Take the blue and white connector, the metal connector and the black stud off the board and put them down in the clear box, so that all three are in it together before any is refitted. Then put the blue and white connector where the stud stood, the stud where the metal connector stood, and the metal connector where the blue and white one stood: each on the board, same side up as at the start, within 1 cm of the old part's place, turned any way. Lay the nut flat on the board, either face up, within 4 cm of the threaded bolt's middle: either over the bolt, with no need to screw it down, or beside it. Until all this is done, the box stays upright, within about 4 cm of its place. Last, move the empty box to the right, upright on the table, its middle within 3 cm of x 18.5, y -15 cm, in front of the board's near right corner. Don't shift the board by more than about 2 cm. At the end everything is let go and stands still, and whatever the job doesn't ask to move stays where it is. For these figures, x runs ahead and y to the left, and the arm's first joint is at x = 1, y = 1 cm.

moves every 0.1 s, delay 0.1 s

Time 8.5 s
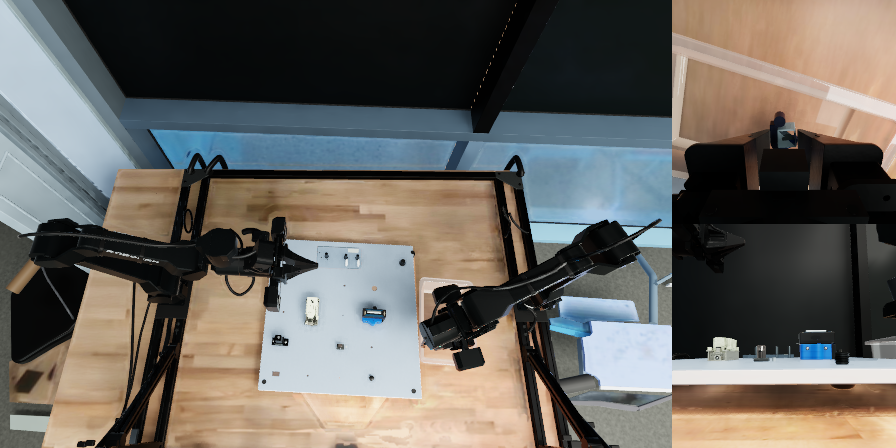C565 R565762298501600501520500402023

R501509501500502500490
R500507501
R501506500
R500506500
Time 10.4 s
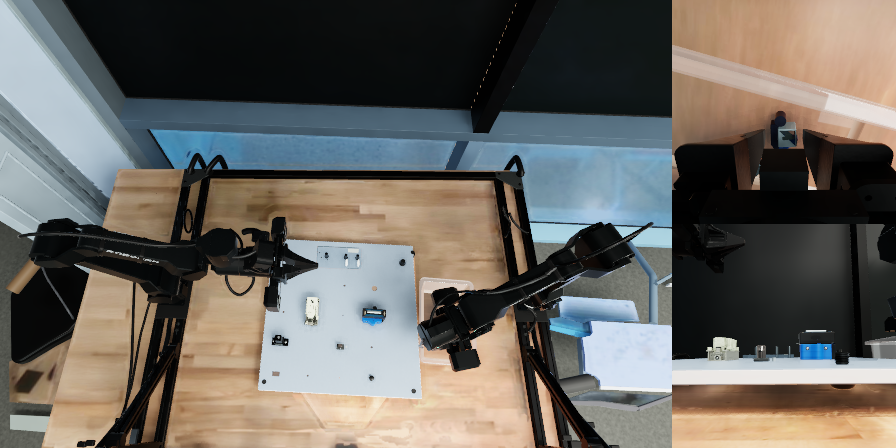C565 R565767298500600500517500402033

R496472500500502501500
R492468500500504501500
R483469499500505502500
R478473500500505502500
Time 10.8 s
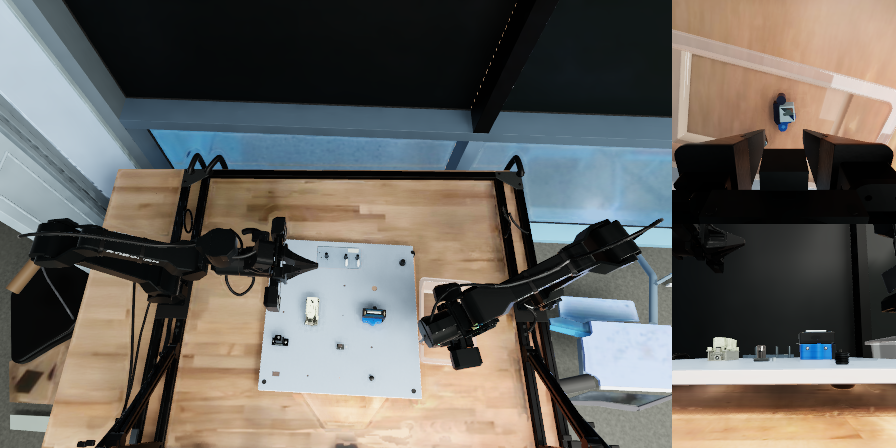C565 R562757298500600500514500401033

R472479500500505502500
R469484499500505502500
R466488498500505502500
R465491498500505502500
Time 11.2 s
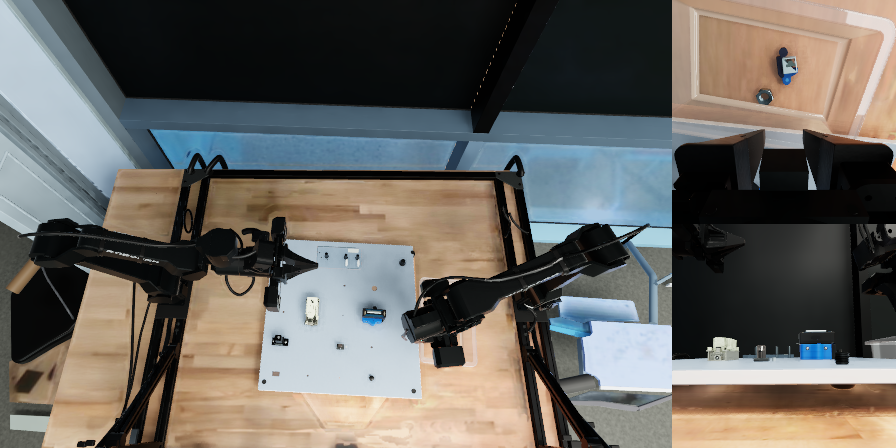C565 R550749298497600501507501400033

R465495498500505502500
R465497499500505502500
R464498498500505502500
R464498498500505502500
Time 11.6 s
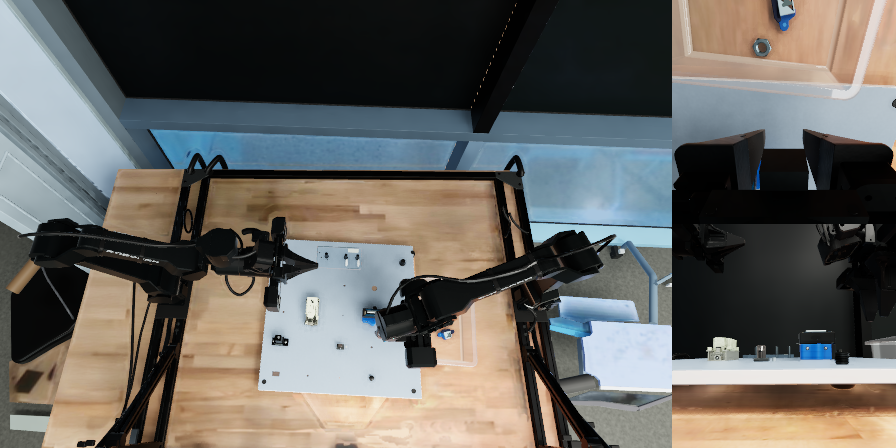C565 R536747297494600501500501400033

R464498498500505502500
R464498498499505502500
R464499499500505502500
R466499499500504502500
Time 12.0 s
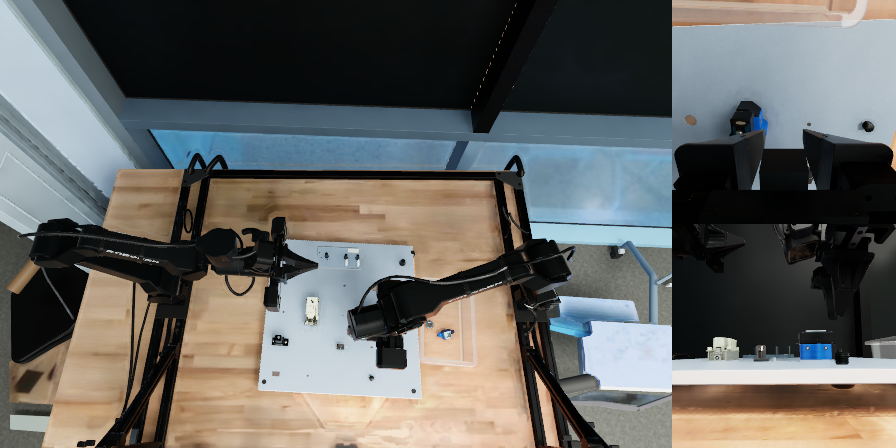C565 R523747296492600501494501400033

R478499499
R483500499500503501500
R483500499500503501500
R482499499
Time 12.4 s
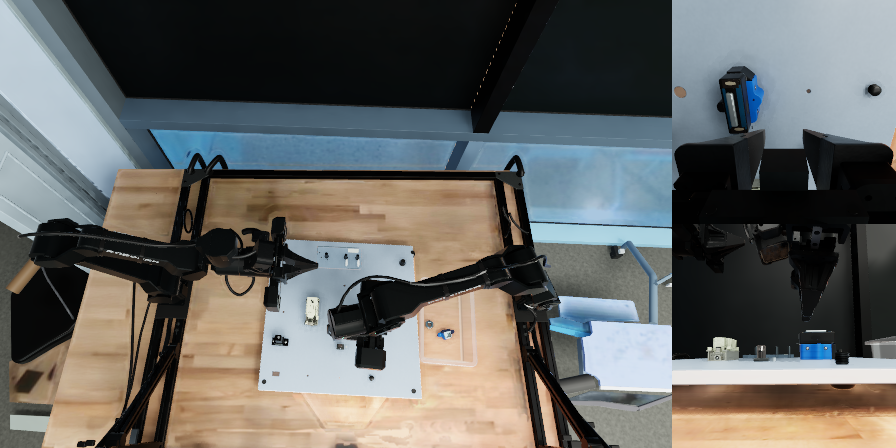C565 R512748296490599502488501401033

R485499500500502501500
R491500499
R494502499
R494503500500501500500
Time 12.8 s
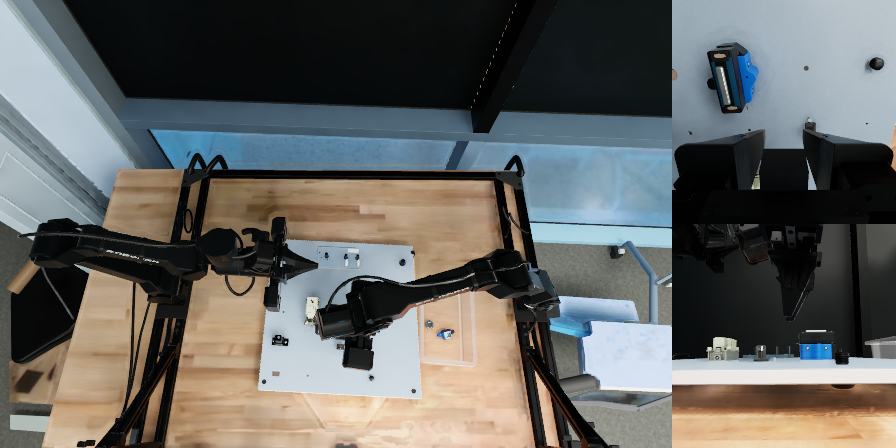C565 R506748296489599502486500401033

R494504500
R494502500500502501500
R495503500
R494502500500502500500
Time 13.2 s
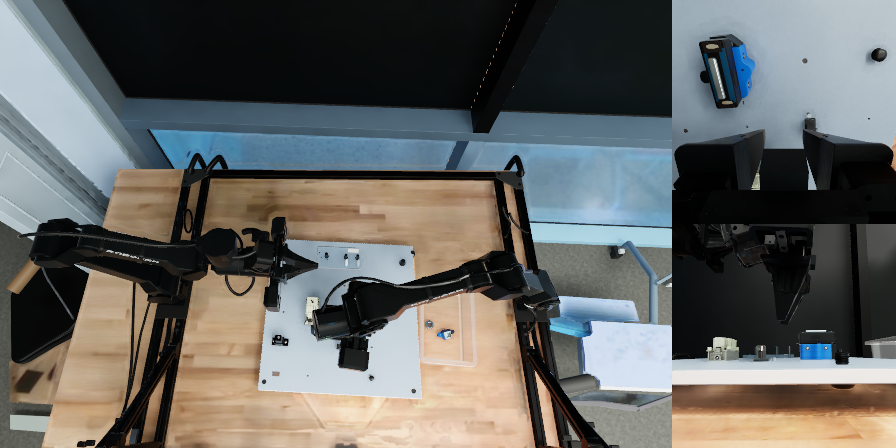C565 R504749296488599502484500401033

R494502499
R497501500
hold
hold
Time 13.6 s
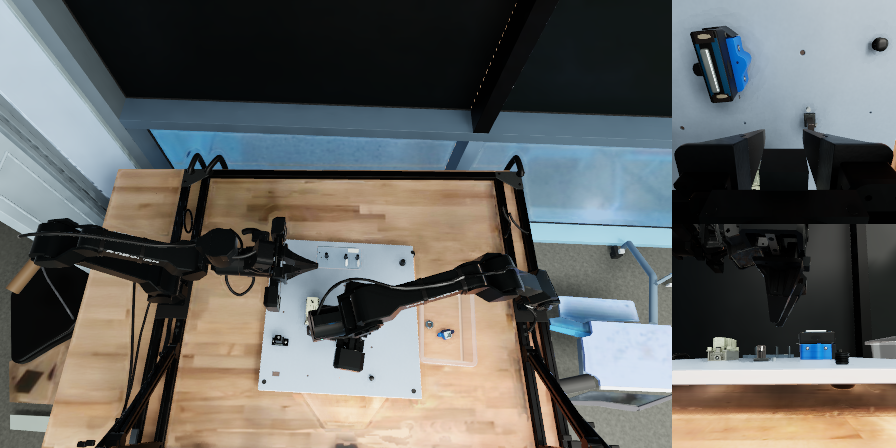C565 R503750296488599502483500401033

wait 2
R498502494
R495504488
R492508484500499501500
R491512483
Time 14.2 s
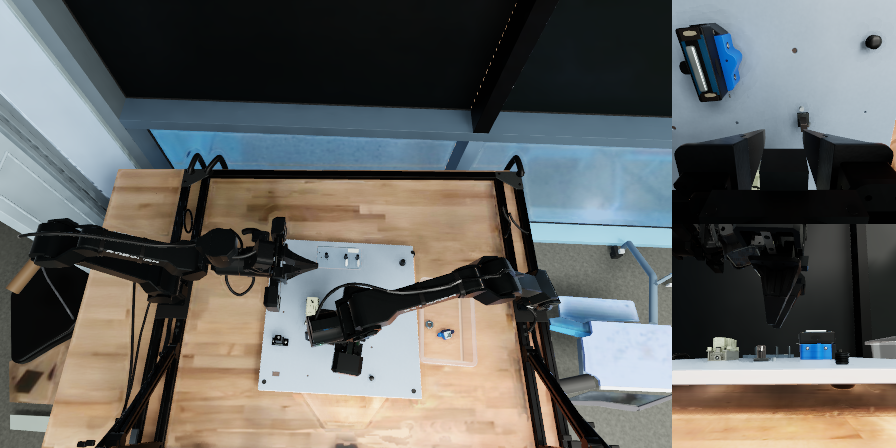C565 R501751293488599502483500401033

R492514487
R494515491
R496514495
R497512499
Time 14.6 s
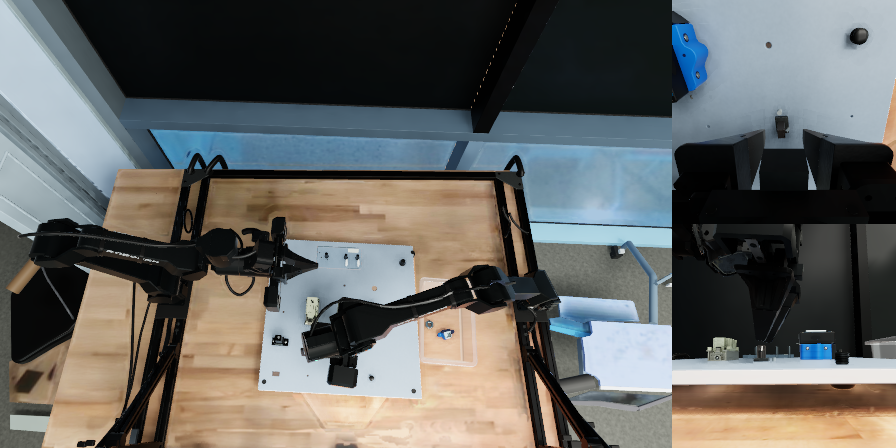C565 R499757288488599502484500401033

R499509500
R499506501
R500503500500499500468
R499501500500499500468
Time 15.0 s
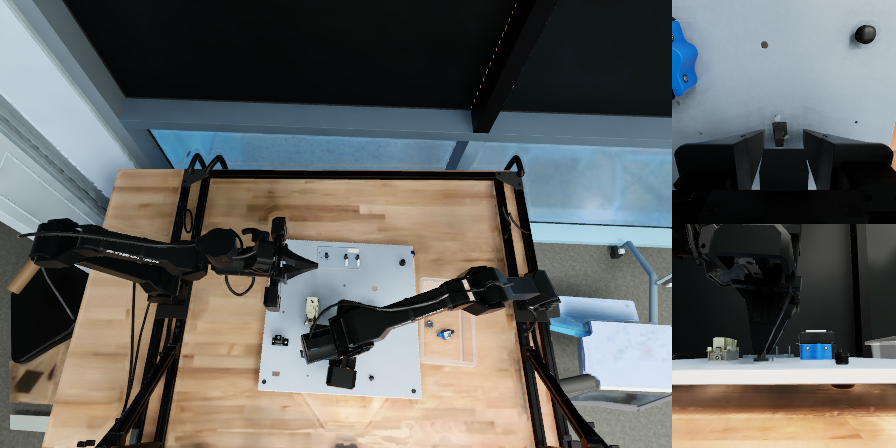C565 R498760288488599502484500401026

R500501500500500499481
R499499500500500500490
R499499500500500500490
R500500500500500500490
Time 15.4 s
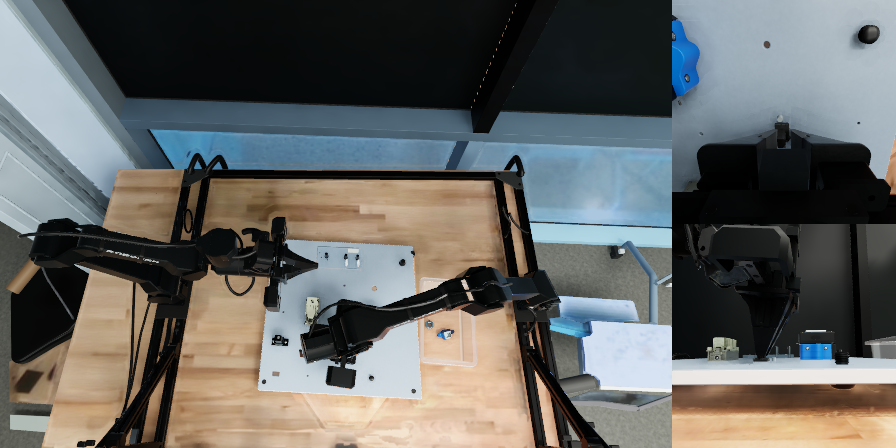C565 R498760288488599503484501401011

R501495499
R502490500
R503480499
R504472500
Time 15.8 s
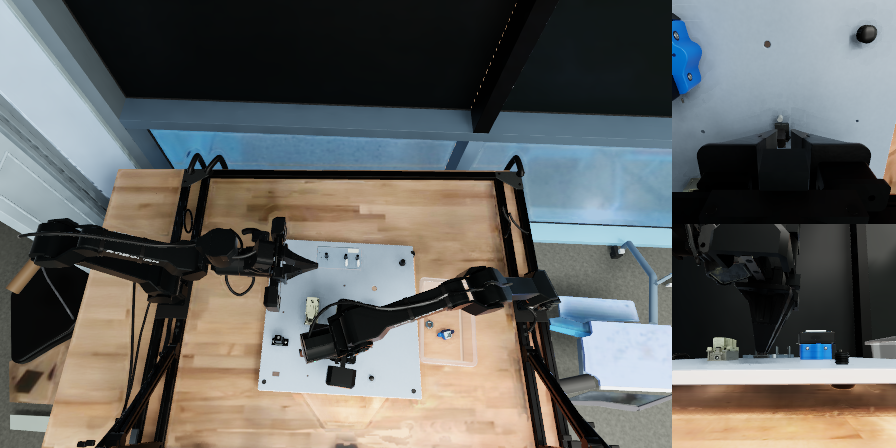C565 R498758288488599503484501401011

R503481500
R501494499
hold
hold
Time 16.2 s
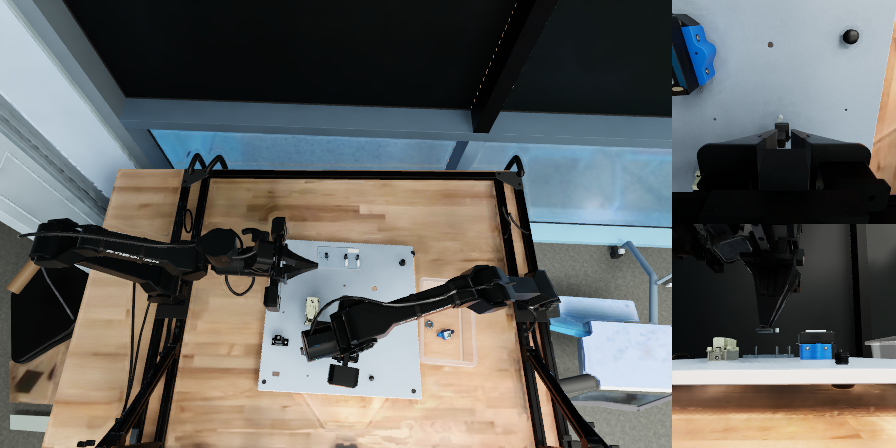C565 R499751288488599502484501401011

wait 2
R508497502
R514494505500499500490
R523495509
R529497512
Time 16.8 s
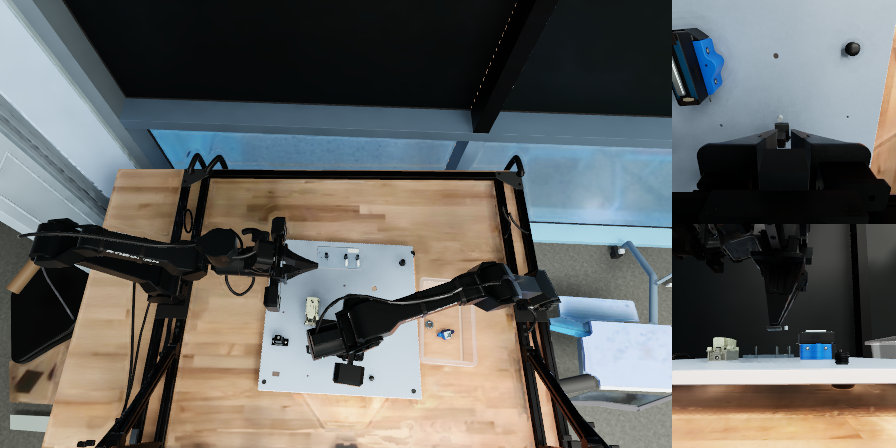C565 R503750289488599503484501401011

R533498512
R533498512500499500490
R533498511
R533499512
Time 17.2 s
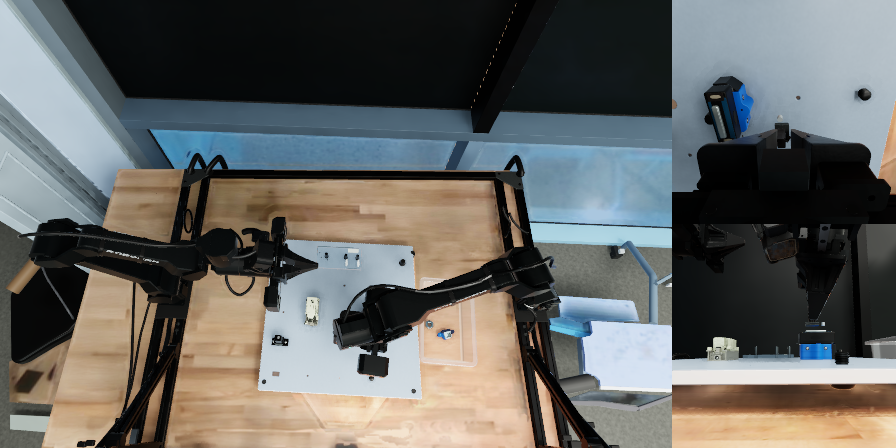C565 R516749294488599502485501401011

R533498512500499500490
R532498512
R533499512
R533499512500499500490
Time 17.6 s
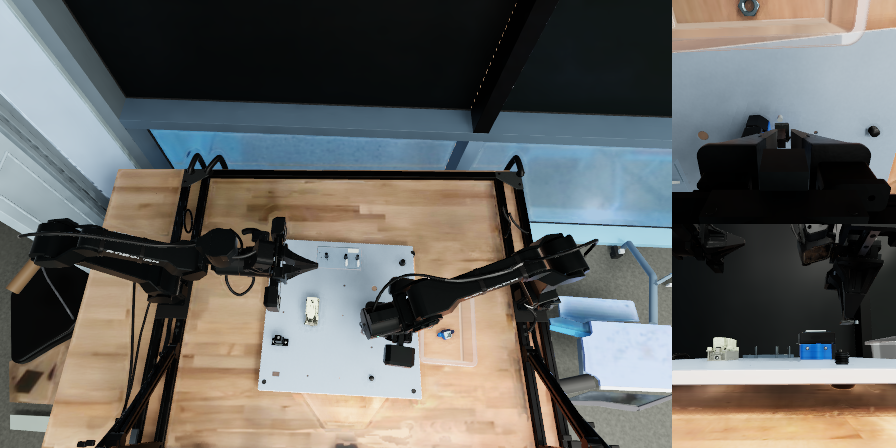C565 R529747298488599502486501401011

R533498512
R533498512
R533500512500499500490
R533501512
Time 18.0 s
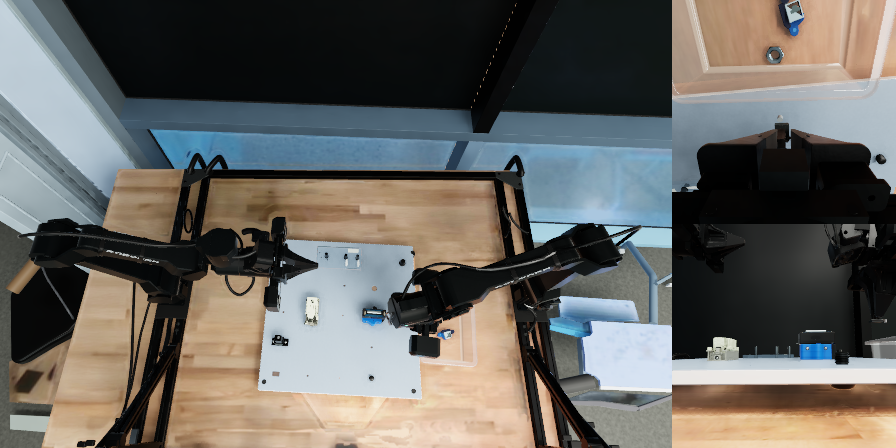C565 R543746303487599502487501401011

R533505512500498499490
R532507512
R531513511
R529517510
